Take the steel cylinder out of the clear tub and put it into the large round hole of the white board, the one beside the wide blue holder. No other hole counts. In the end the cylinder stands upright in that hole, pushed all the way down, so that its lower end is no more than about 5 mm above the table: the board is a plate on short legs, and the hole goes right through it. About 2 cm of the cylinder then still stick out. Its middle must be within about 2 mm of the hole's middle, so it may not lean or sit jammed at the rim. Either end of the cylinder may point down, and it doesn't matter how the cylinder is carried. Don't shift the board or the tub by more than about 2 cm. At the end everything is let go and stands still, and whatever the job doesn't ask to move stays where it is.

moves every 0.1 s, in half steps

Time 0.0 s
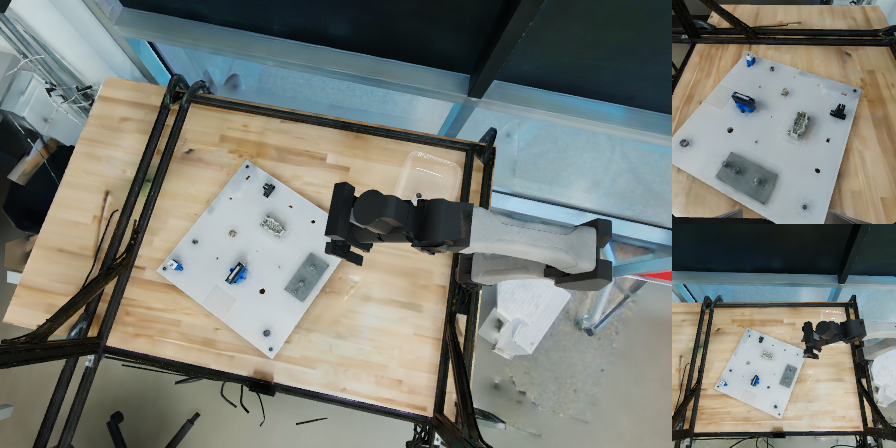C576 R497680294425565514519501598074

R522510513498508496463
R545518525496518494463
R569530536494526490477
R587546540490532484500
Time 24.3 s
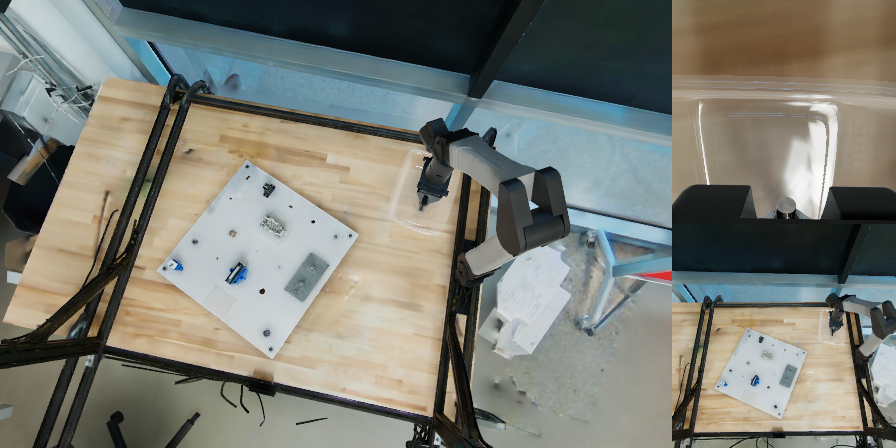C576 R558734328501600497594498465013

R498410508510500498490
R494392510522492495490
R494386506526486493490
R486396486526474491490
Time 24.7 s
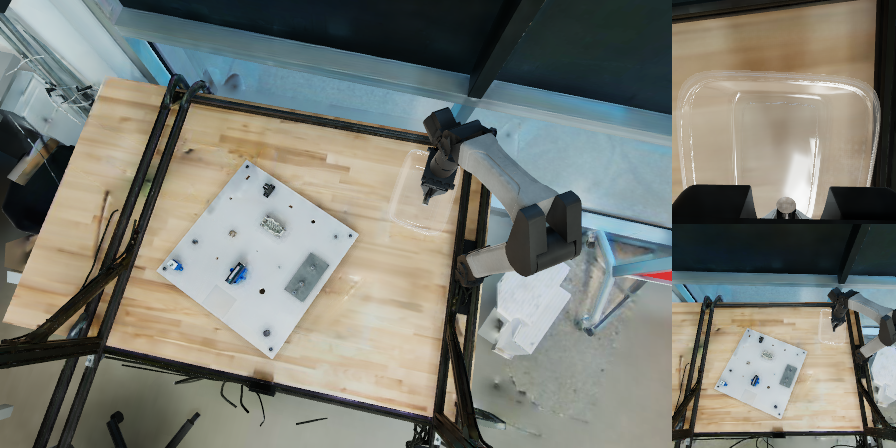C576 R558719329502600508595501469013

R481406474524466491490
R473426461522460491490
R467436453524456491490
R459452445526456493490
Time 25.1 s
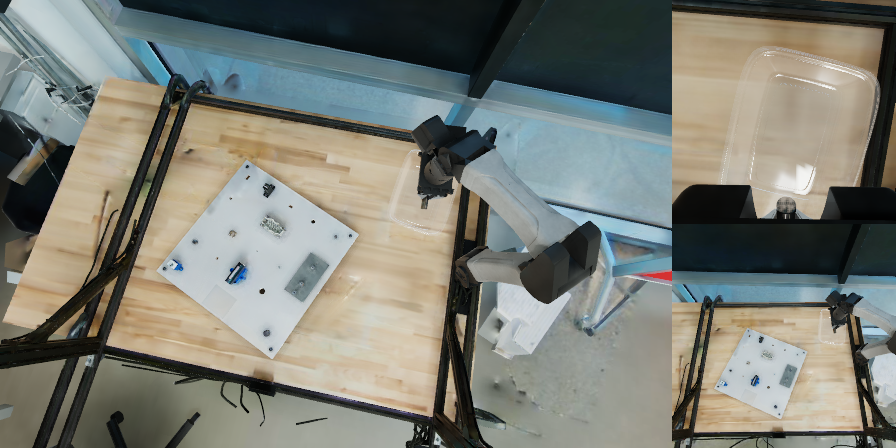C576 R552708323502598522599500490013

R453462443528456495490
R450478439526460497490
R452494437524466497490
R467500455518478498490
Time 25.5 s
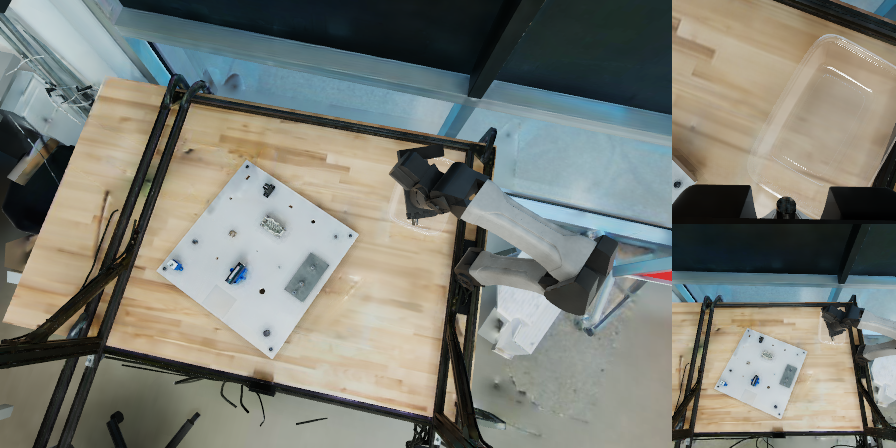C576 R543705311495594534599499517013

R461498461518480502490
R453496459522480505490
R453496461520480508490
R447494455520480510490
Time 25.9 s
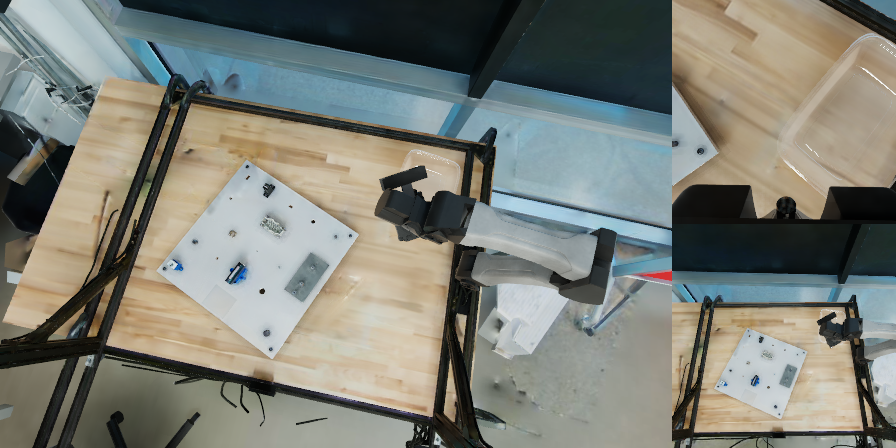C576 R537705302489591540595497532013

R443492455520482512490
R445492459520482512490
R439496451520480514490
R437498452520480514490
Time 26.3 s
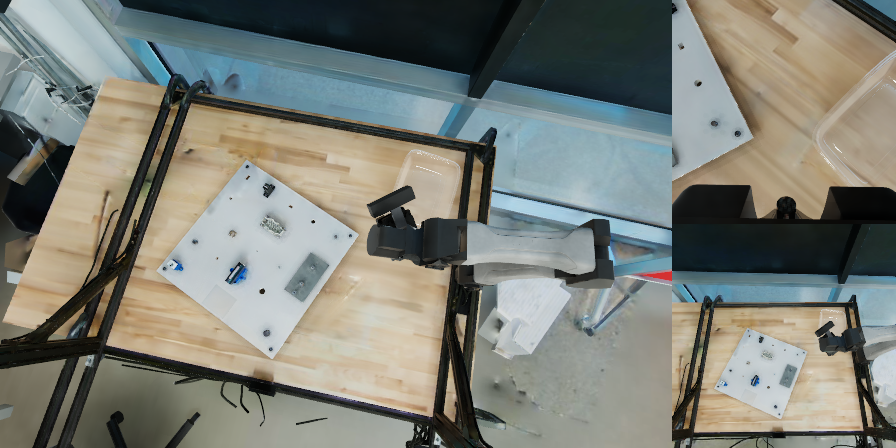C576 R530704294479586546589498545013

R439500455520482512490
R435498450518478514490
R431496448518478516490
R431492450516480518490
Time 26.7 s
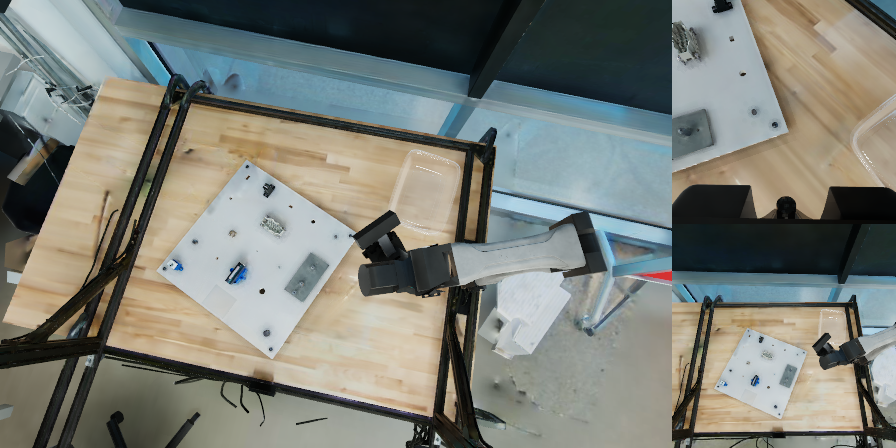C576 R522706284469581549581496558013

R425488444516478520490
R421484442517476522490
R421480442515476524490
R414476436513474526490
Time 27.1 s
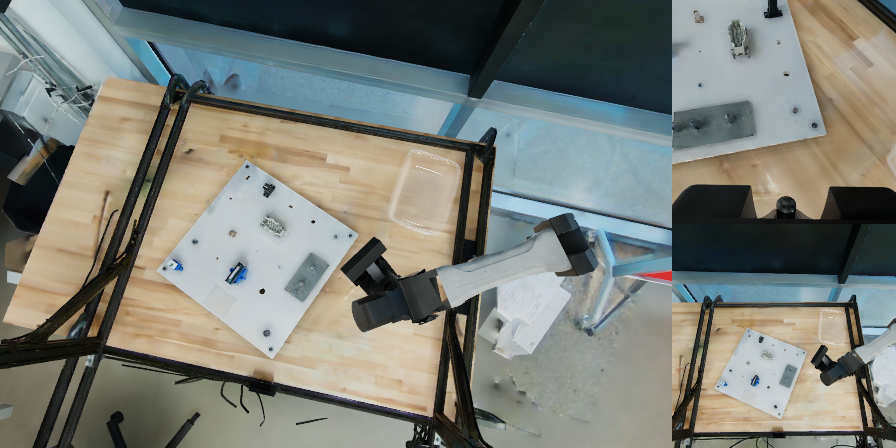C576 R514707275458576550573495569013

R412474436513472528490
R416474438513474526490
R416476434513470526490
R414476432513468526490
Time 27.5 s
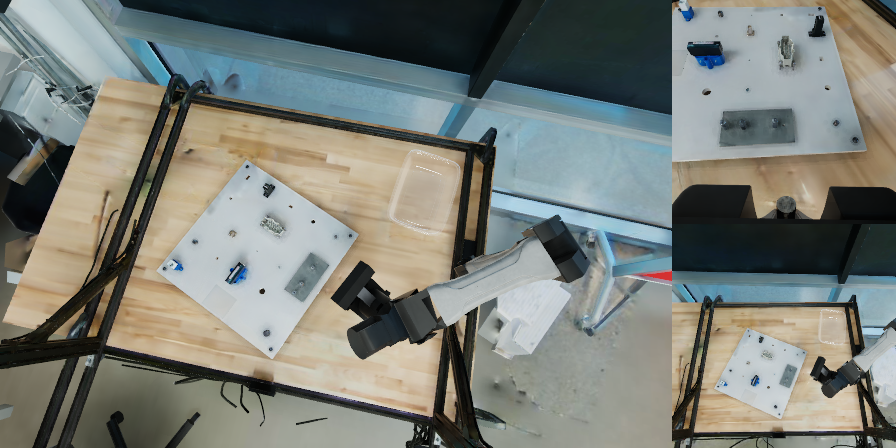C576 R505707266445569547562497578013

R420476438511470526490
R418478432511468528490
R416482430511466528490
R428488438511470524490
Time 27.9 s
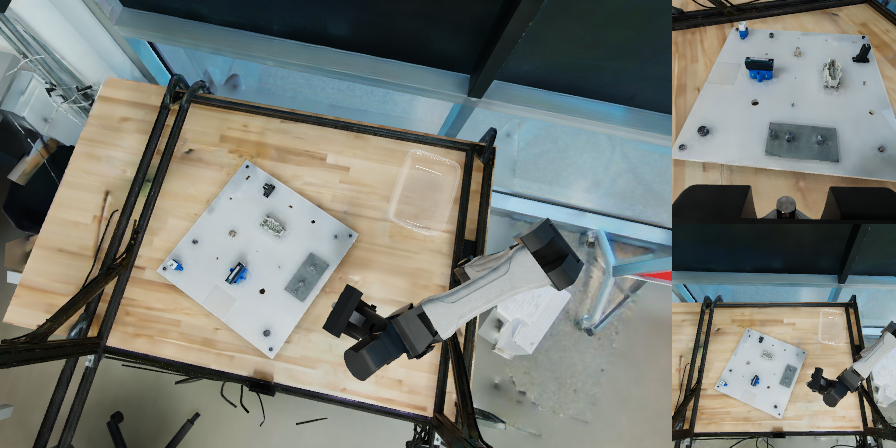C576 R496706256431561539549499587013

R430496436511466524490
R432500434513464526490
R445500447511470522490
R441498441509466526490
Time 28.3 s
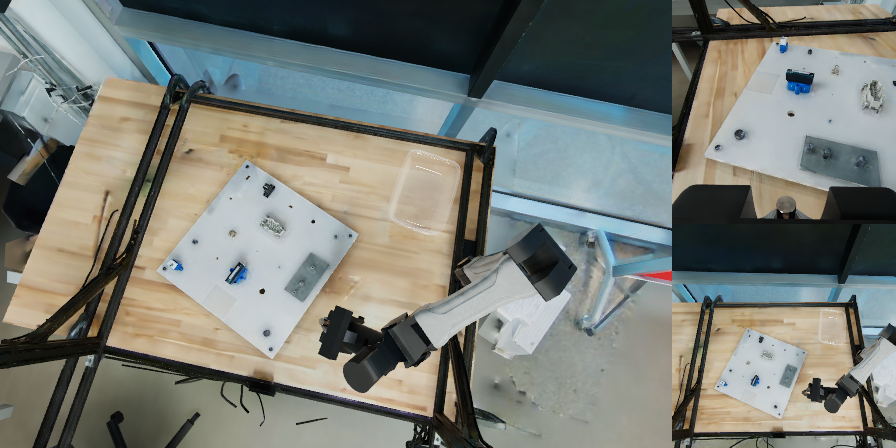C576 R489708249421552531535498594013

R436496436507462528490
R432500426505454532490
R432504416503448534490
R434504416501446536490
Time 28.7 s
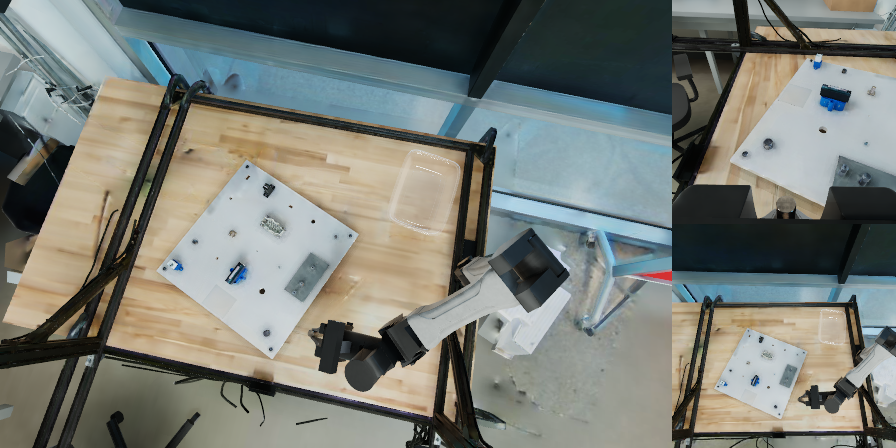C576 R482712242411543517518497598013

R434500416499444538490
R440496421495444540490
R446494427493444542490
R452494439491446544490
